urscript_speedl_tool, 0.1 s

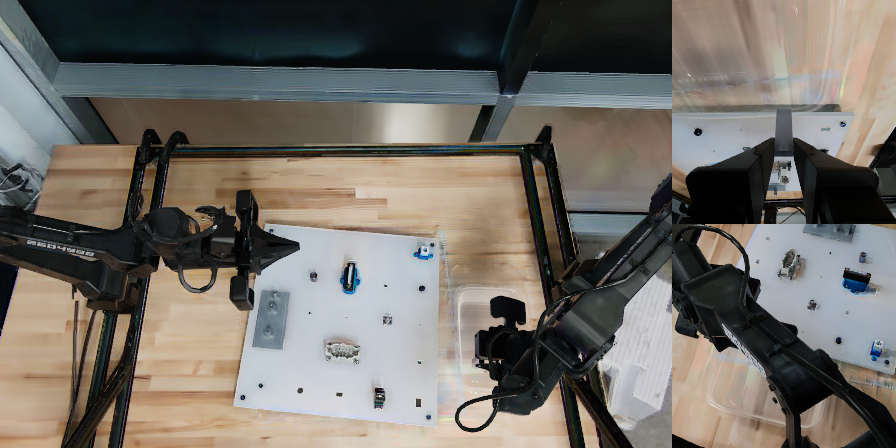R 255 918 164, -41 91 4, -11 0 -99, 16. Camera 1043, 0 91 42, 100 0 0

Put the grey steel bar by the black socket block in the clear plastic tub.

speedl(in_tool([0.086, -0.058, 0.006, 0.00, 0.00, 0.00]), a=5)
rq_move(255)
